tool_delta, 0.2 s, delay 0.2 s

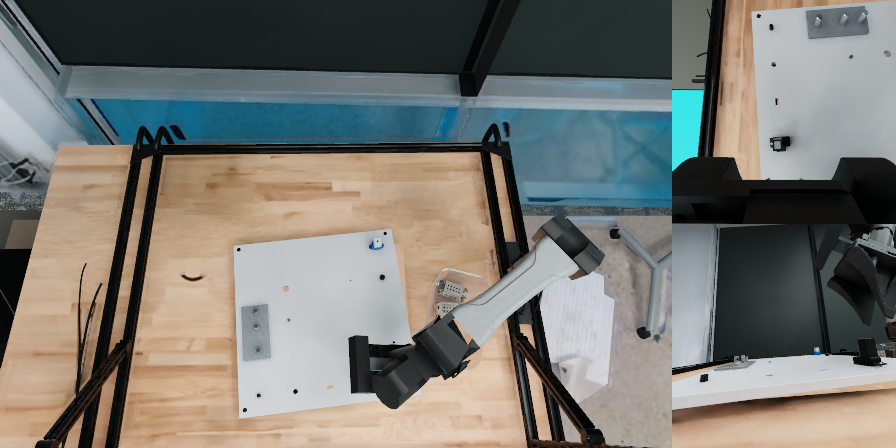R 119 946 93, -44 90 -2, -4 1 100, 34. Camera 1057, 1 92 40, 100 -1 0

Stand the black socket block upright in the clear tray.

R509495504499490494499
